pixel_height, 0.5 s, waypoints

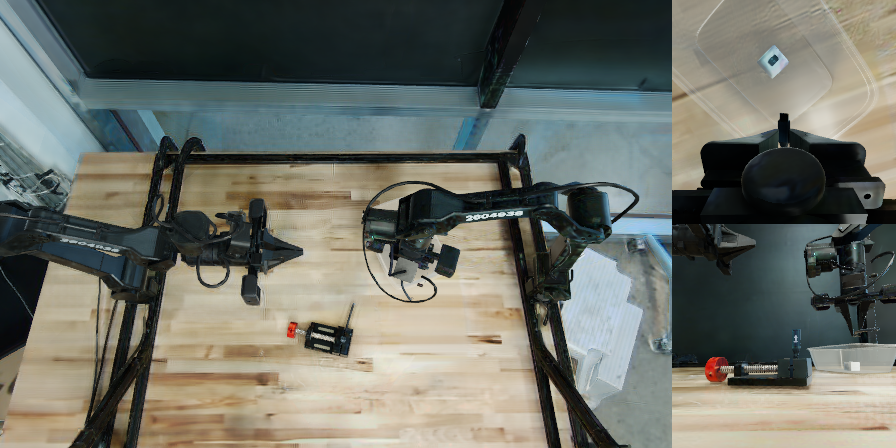R 156 934 350, 0 100 0, 93 0 -36, 10. Camera 1028, 0 90 43, 100 0 0

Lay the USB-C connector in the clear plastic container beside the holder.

R400230087500484500494
